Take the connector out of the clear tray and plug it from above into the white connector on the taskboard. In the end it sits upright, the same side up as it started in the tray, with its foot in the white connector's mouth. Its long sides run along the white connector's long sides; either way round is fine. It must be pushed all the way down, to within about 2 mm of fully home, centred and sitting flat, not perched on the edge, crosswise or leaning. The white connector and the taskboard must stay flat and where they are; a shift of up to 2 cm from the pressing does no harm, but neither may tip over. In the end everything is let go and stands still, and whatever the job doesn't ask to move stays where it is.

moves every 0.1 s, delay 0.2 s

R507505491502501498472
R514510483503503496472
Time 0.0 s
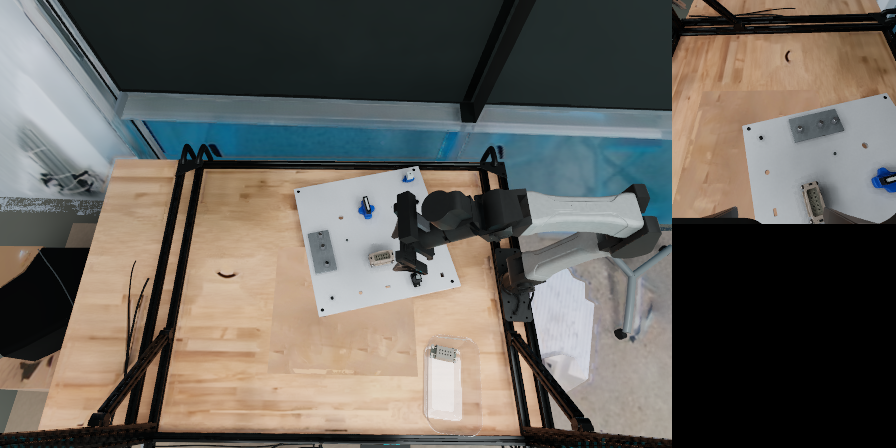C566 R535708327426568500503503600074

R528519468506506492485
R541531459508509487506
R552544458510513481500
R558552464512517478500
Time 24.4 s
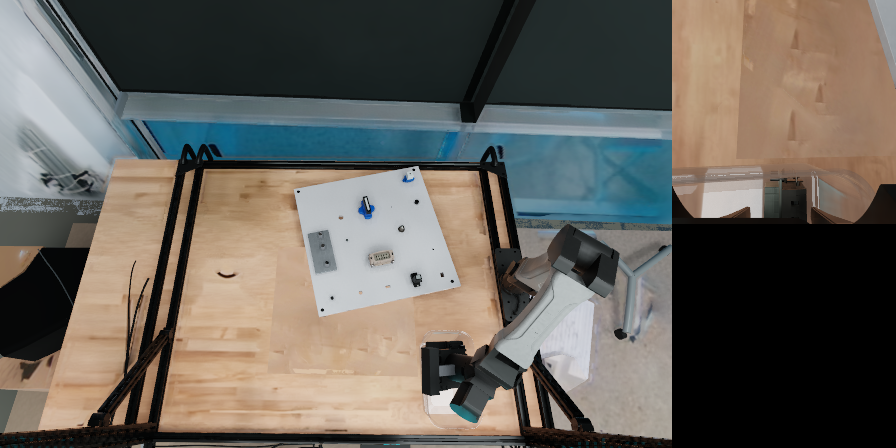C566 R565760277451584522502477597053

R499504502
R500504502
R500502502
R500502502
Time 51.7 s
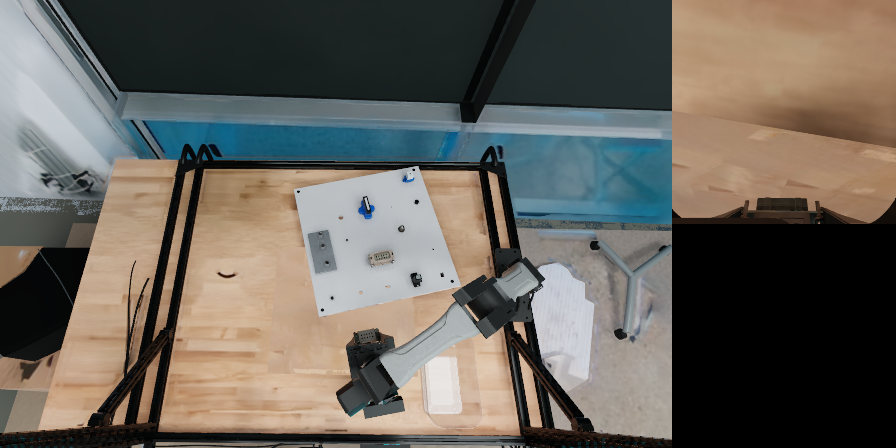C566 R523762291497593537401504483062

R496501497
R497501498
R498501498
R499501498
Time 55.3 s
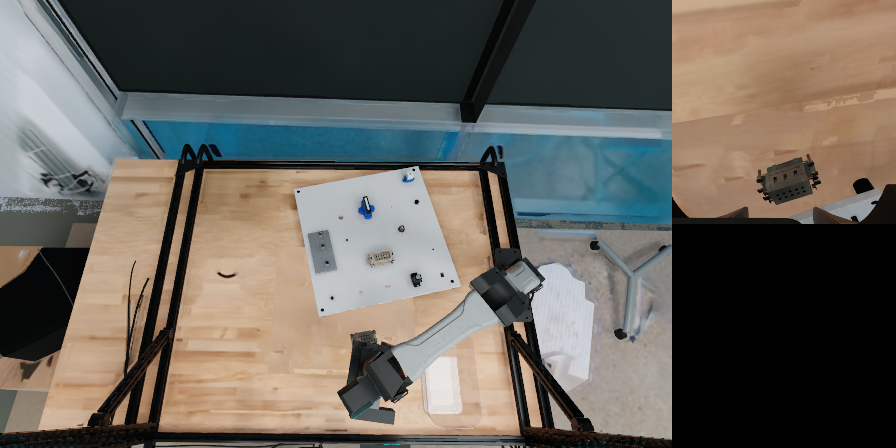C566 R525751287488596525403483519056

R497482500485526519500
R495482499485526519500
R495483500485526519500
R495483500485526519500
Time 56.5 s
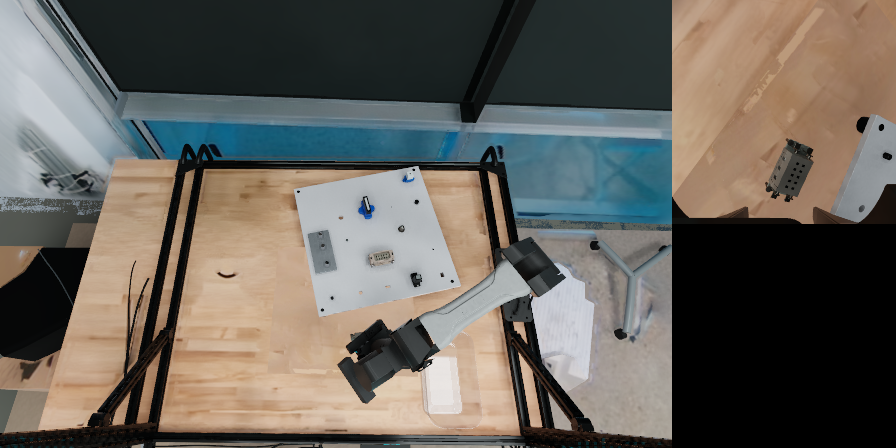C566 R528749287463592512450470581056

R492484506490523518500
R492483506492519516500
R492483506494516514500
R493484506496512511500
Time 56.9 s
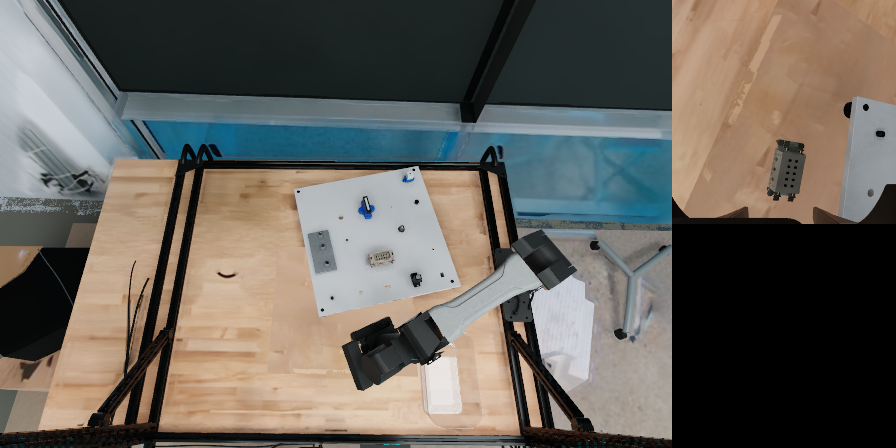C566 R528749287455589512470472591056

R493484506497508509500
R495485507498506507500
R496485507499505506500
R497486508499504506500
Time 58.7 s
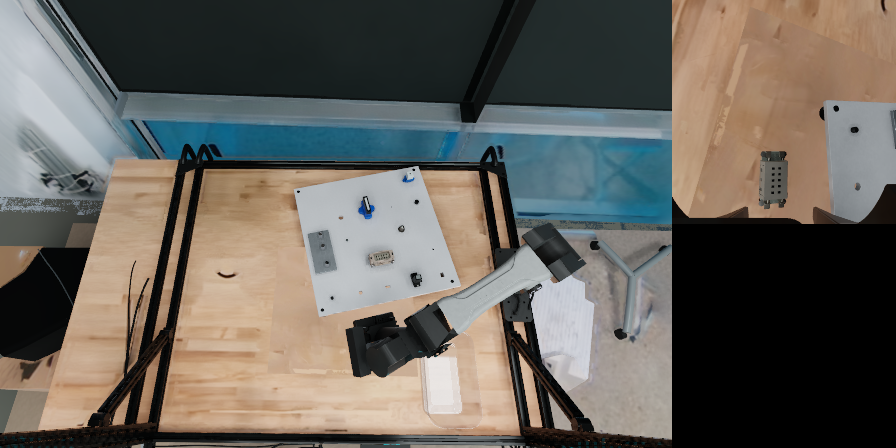C566 R525745289447583514484474595056

R494532504501501497500
R496530502
R496528501
R499523499
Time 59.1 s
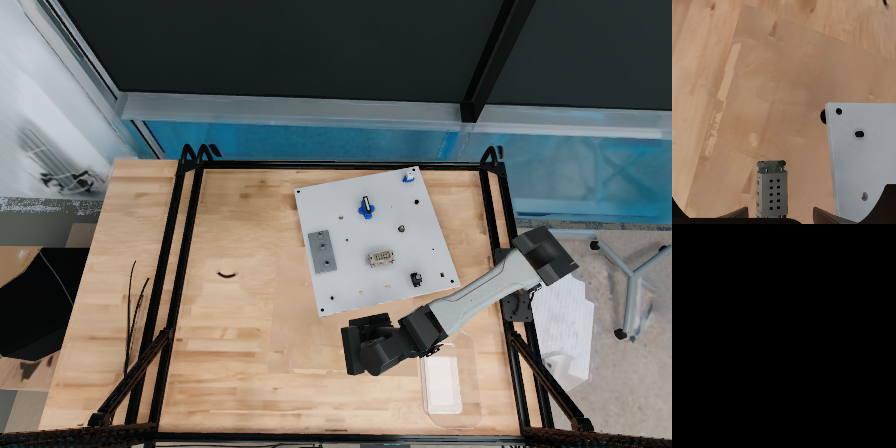C566 R522751290447583515486473595056

R500522499
R501521499501499497500
R501522499501499497500
R502523500502499497500
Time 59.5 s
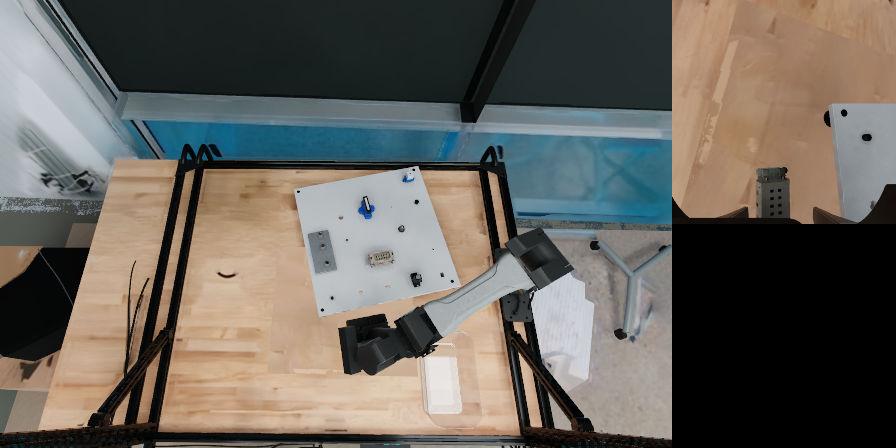C566 R521753290446583515487474596056

R504524501502499497500
R504521501502499497500
R503520501502499497500
R502519500502499497500
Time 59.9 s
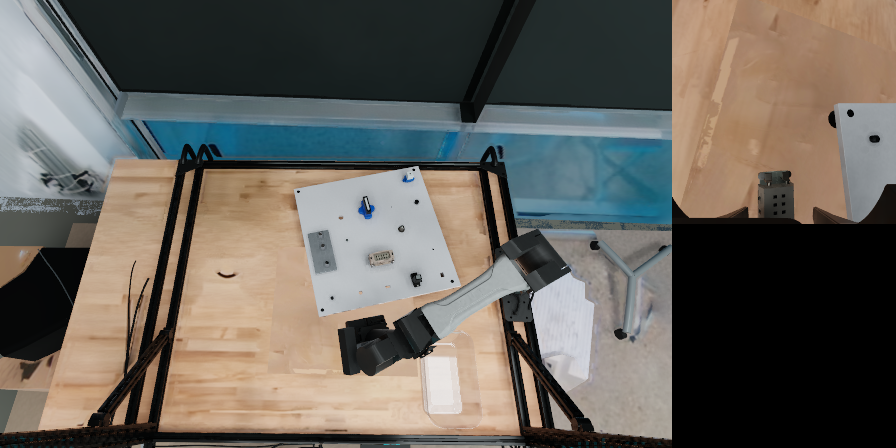C566 R521756290446583515487474596056

R503517500502499497500
R504516501502499496500
R505515501502499496500
R505515501502499496500
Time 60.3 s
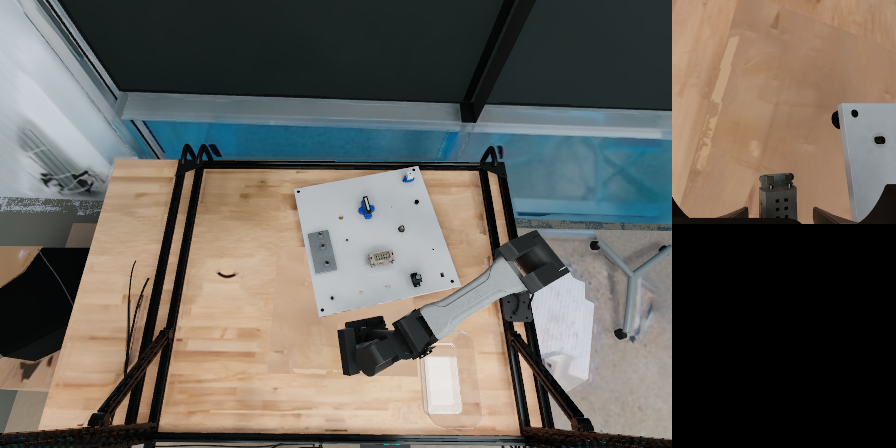C566 R521757290446583515487474596056

R505515501502499496500
R504513501502499497500
R503507501
R501502500
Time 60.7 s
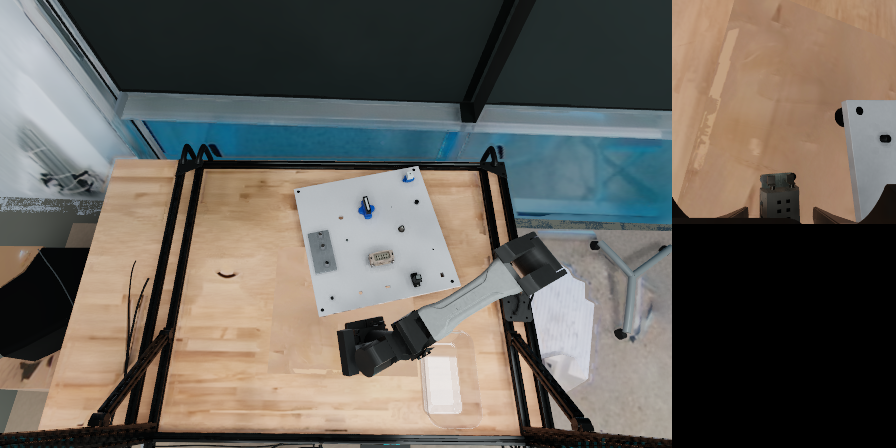C566 R521761290448584516486473595056

hold
hold
hold
hold
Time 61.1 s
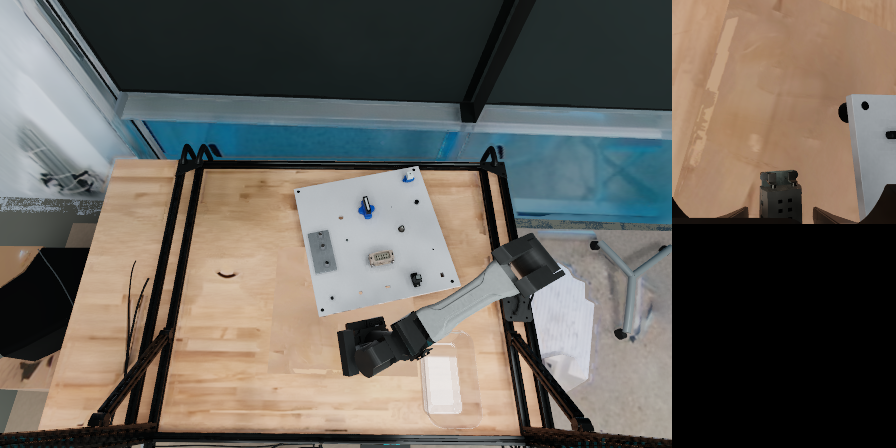C566 R522761290448584516486473595056

hold
R501498499
R501496499
R500496499
R500496499
R500496499500499500460
R500496499500499500460
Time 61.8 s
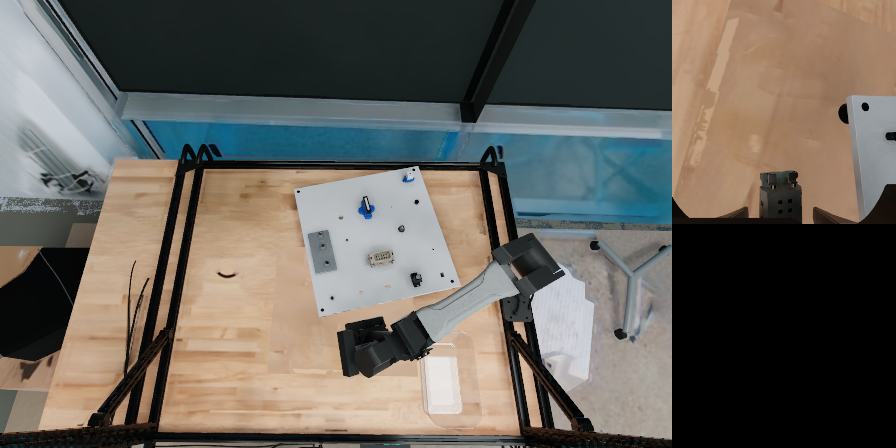C566 R522761290448584516485473595056

R500496499499500500460
R500496499499500500468
R500496499499500500468
R500496499499500500468
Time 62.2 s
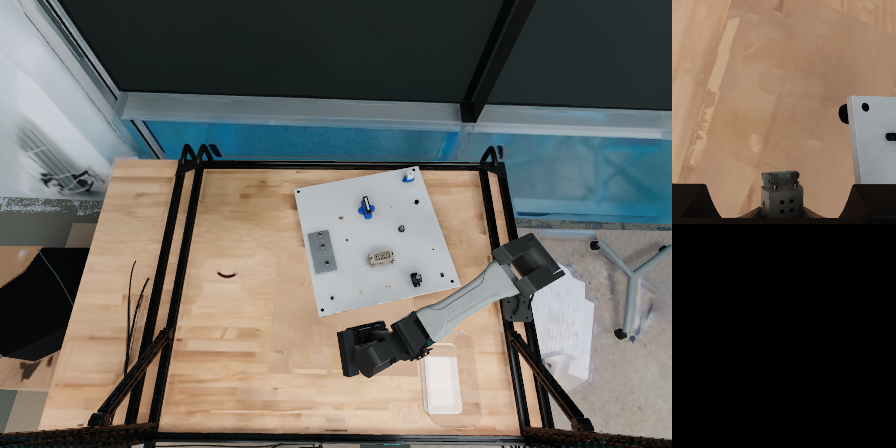C566 R522761290448584516485472595032

R501491499
R502487499
R503472499
R504457499
R503439500
R502427500498500503490
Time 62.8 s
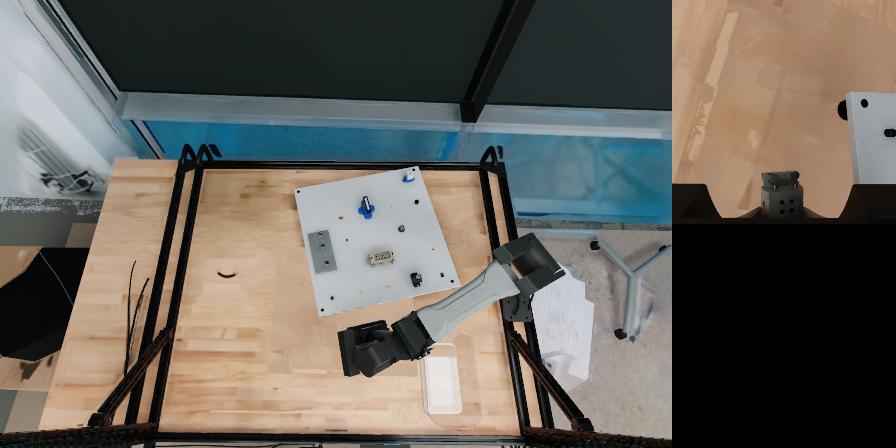C566 R523759291451585518484471595032

R506429512499500501490
R513437525501500499490
R520457543504499496490
R521473557506499494490
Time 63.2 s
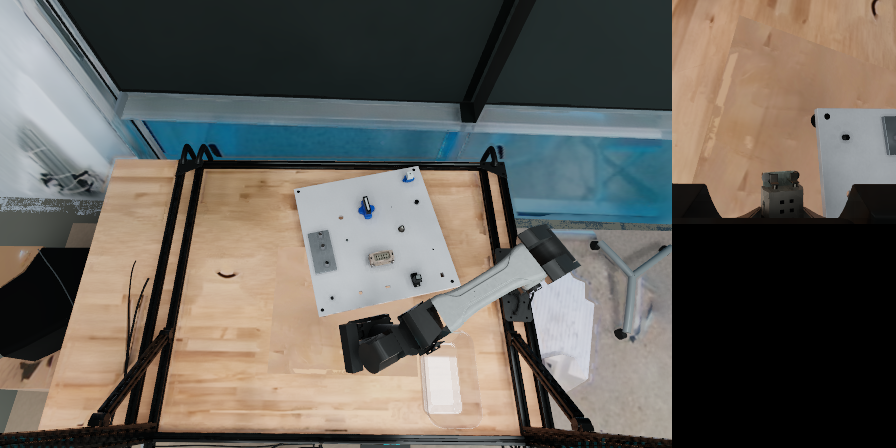C566 R523739291446583515485473595032

R520485564507499494490
R523495565508497493490
R523500563508496492490
R521499560507495493490
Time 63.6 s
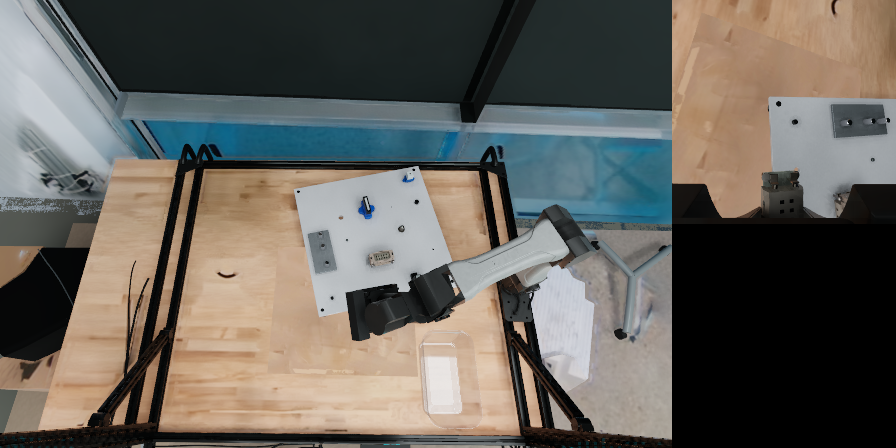C566 R527732310450584521486468594032

R518499559506495495490
R517500558506495496490
R514505553505495498490
R508508549503494500490
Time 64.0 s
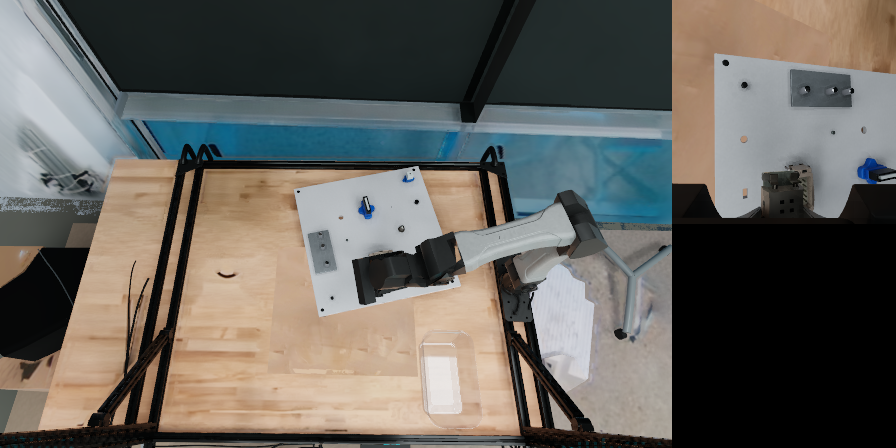C566 R534733330457586527483463591032

R503509539502494502490
R498508531501495504490
R494504518500495505490
R492501511500496506490
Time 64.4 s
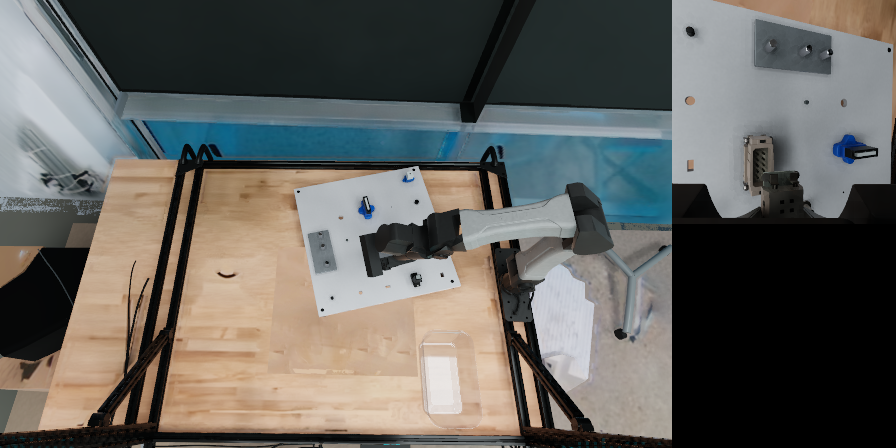C566 R540738345461588528479462590032

R491498505500497506490
R492496503500498506490
R494495502500499506490
R495495502500499505490
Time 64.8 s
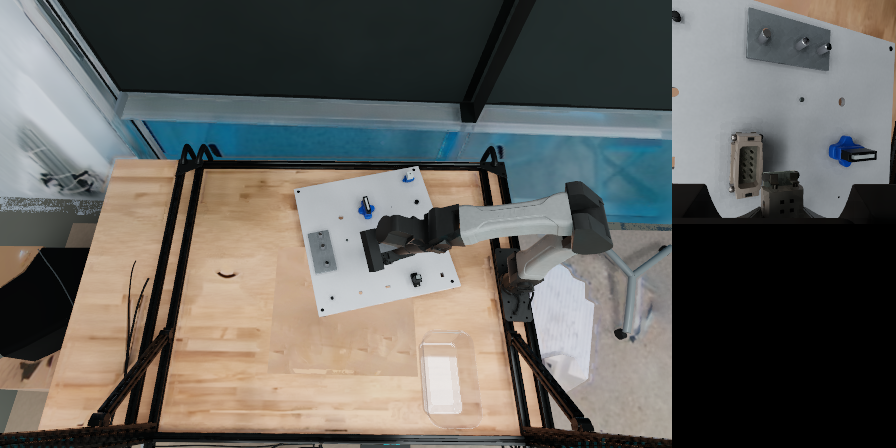C566 R539739347460587527477462589032

R496495502500500505490
R496495502499500504490
R496496502500500504490
R497497502
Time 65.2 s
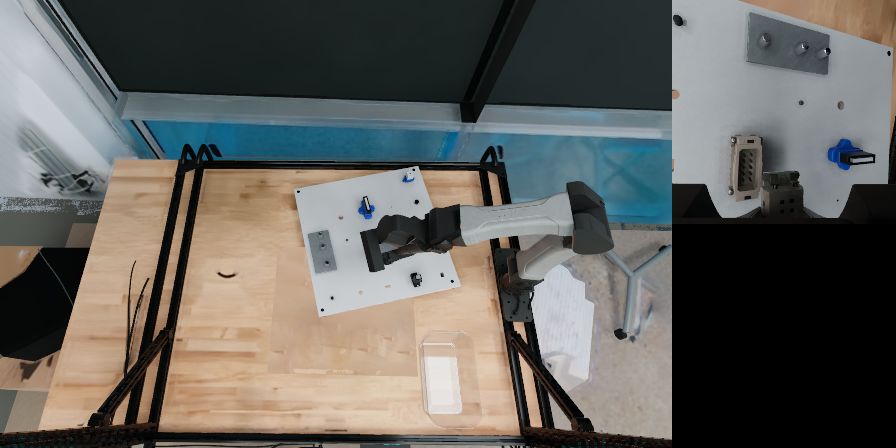C566 R539739347458587527477461589032

hold
hold
hold
hold
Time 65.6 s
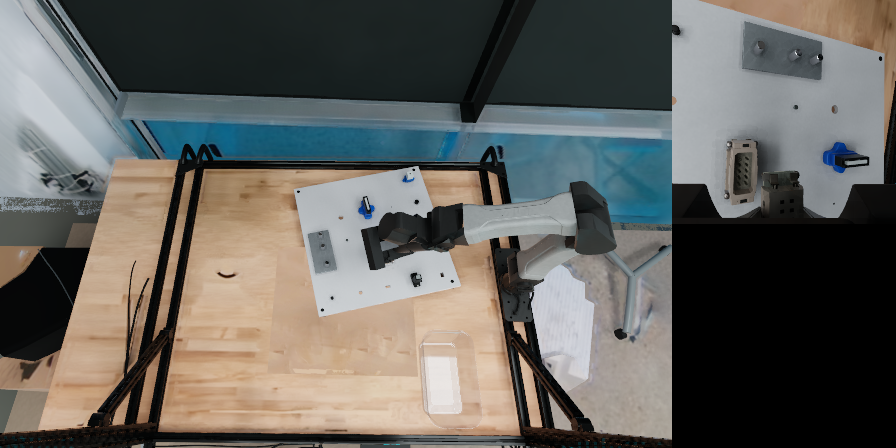C566 R538738348455585527478460589032

hold
R499502494499500499490
R497502489
R496507483499501498490
R494511480498501498490
R494514482499501498490
R495518489500502497490
R496518493500503498490
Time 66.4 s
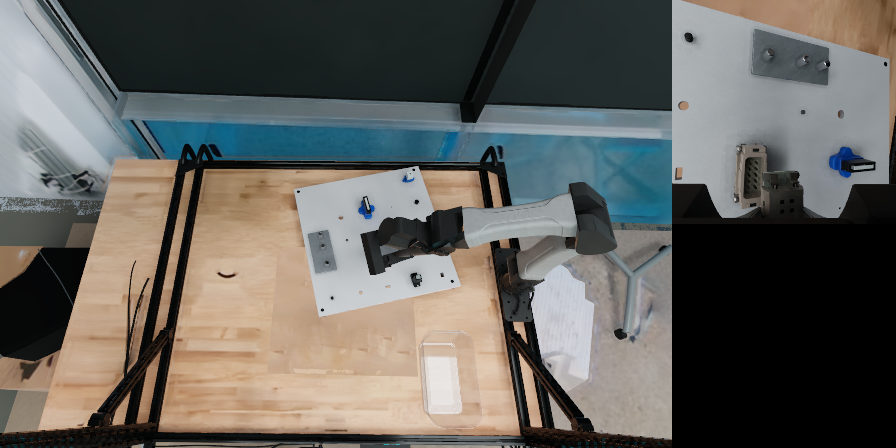C566 R537739344455586525477462589032

R497519494500503498490
R498517494501503497490
R498515494501502497490
R498512495501502498490
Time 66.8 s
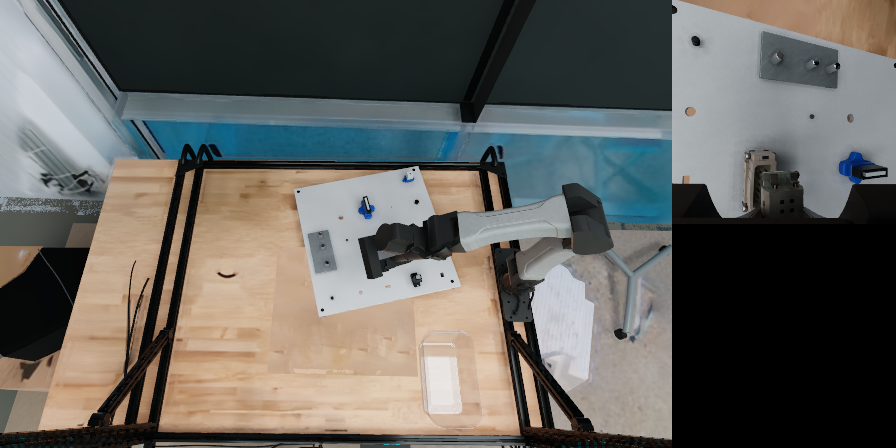C566 R536742342455586524477463590032

R499510497501502498490
R500510497501502498490
R501510497502502497490
R501510498502502497490
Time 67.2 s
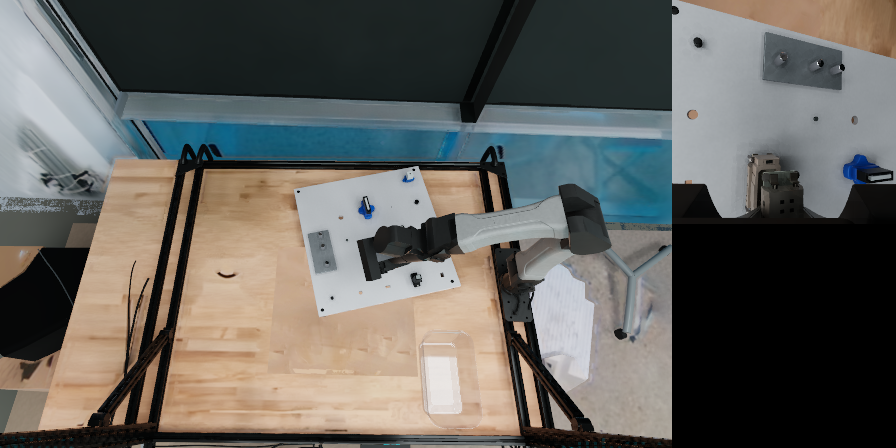C566 R536742342455586524478463590032

R501509498501502497490
R501505500
hold
hold
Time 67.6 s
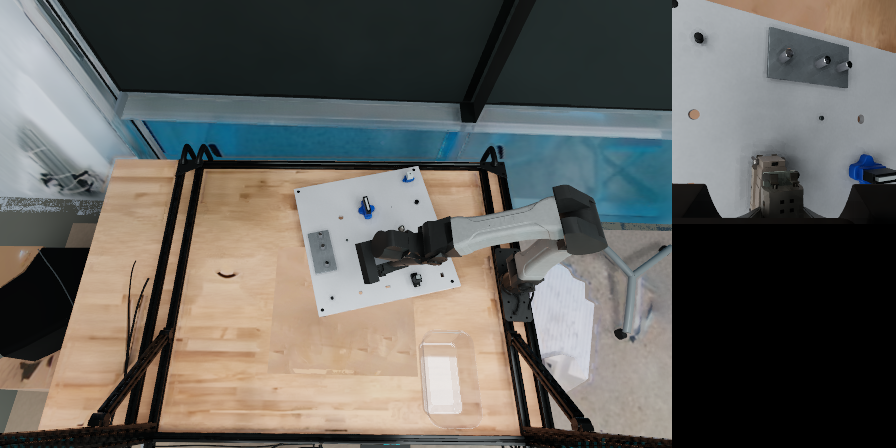C566 R536745341457587525478463590032

hold
hold
hold
R500501497
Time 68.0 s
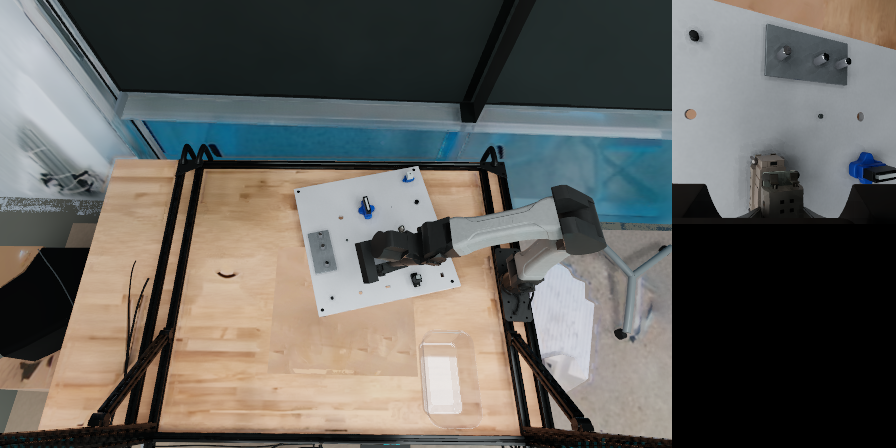C566 R536745341457587526479462590032

R500503495501500498490
R500503493
R500502492
R498502492
R496503491
R494504491497499499490
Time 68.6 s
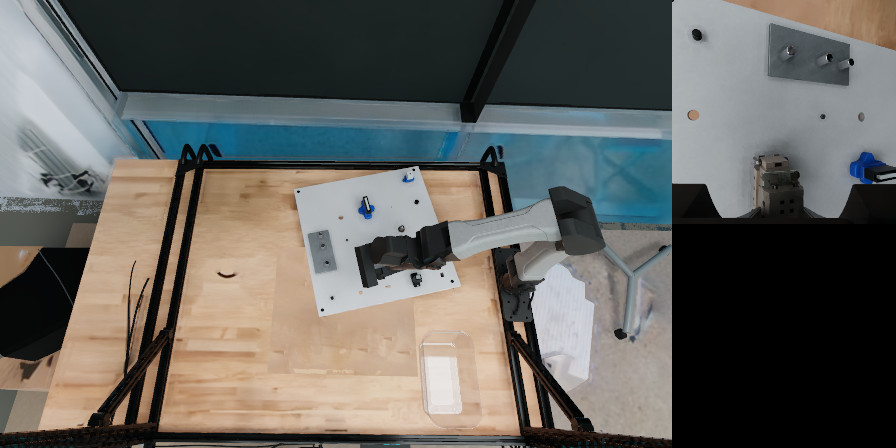C566 R536745340458586530479459589032

R492505491496499499490
R493506493493498501490
R493506493490498503490
R495507495486497505490
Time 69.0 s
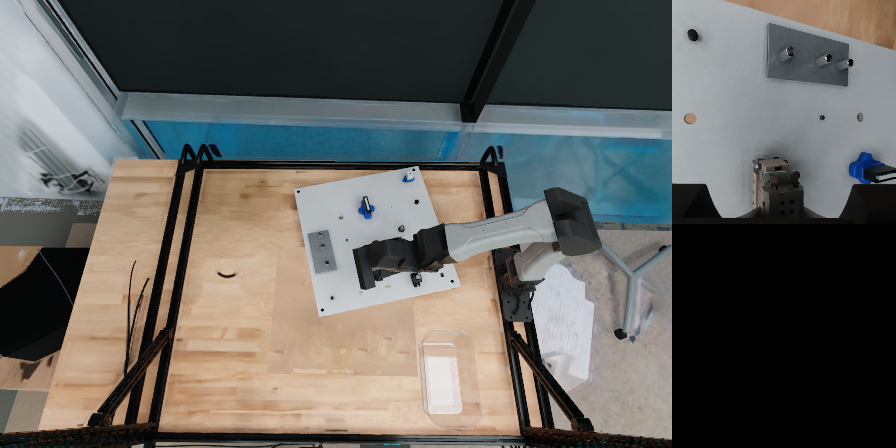C566 R535746340459586531480458588032

R496508495483497506490
R499507496483497507490
R499505497484497508490
R499504498488497506490
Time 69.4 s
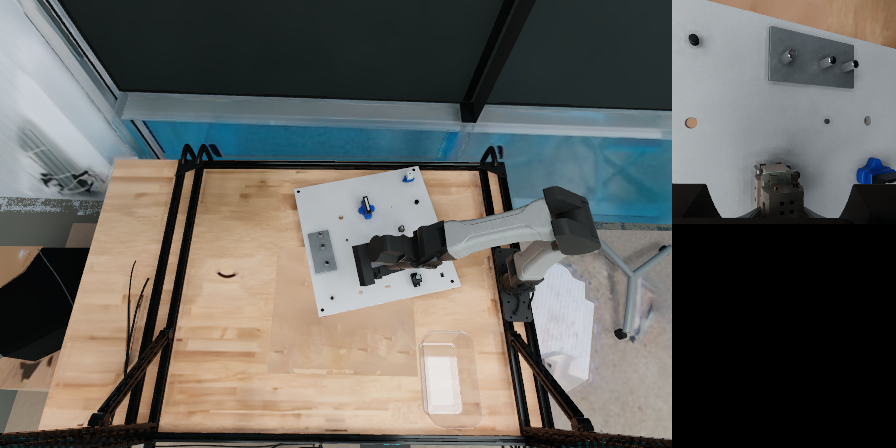C566 R534748341456587523481465592032

R499503498491497503490
R499503498494497502490
R499503498495497502490
R499503498495497502490
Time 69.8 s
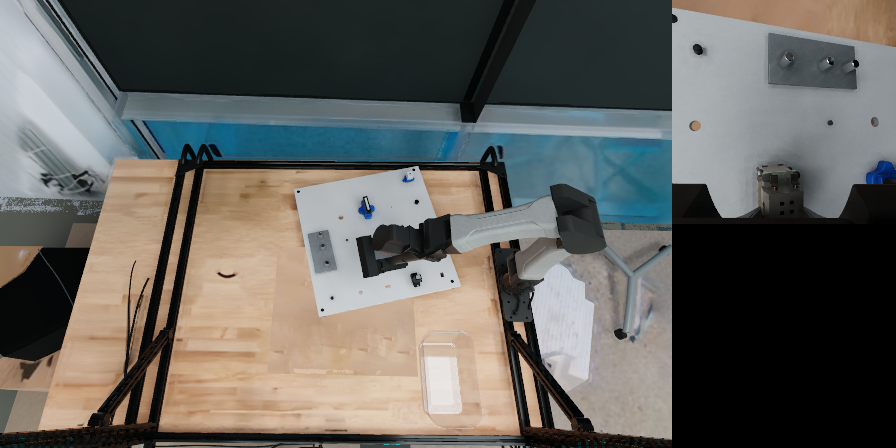C566 R534748341452586518482471594032

R499502498496497502490
R499502498496497501490
R499503498496497501490
R499502498497497501490
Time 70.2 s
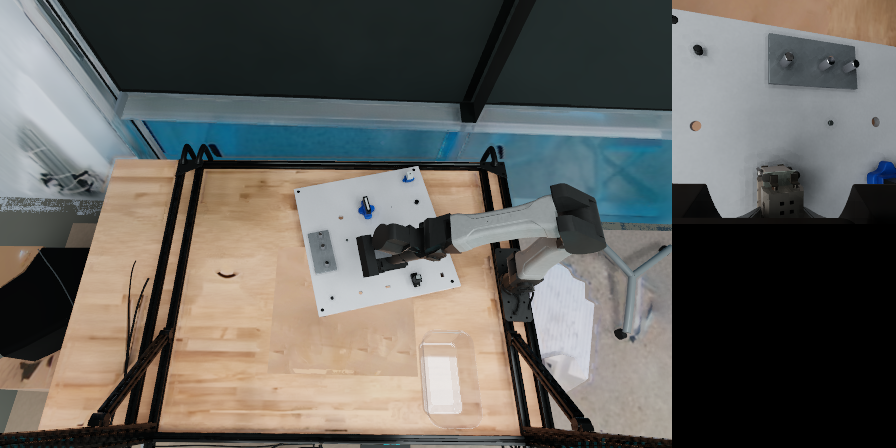C566 R534748341452586517482472594032

R499502498498498501490
R499502498
R499502498
R499502498
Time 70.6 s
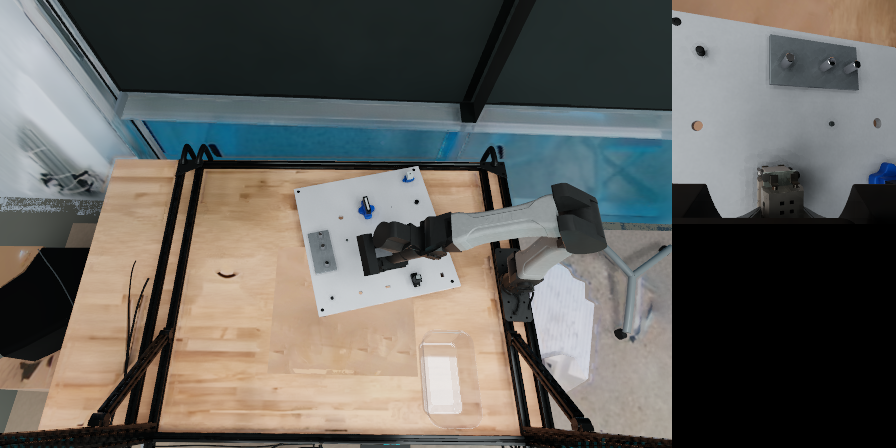C566 R534748341452586515482473595032

R499502498
R499502498
R499502498498498501525
R499502498498498501525
R499502498498498501524
R500500500499499500505
R500498501
R501498502
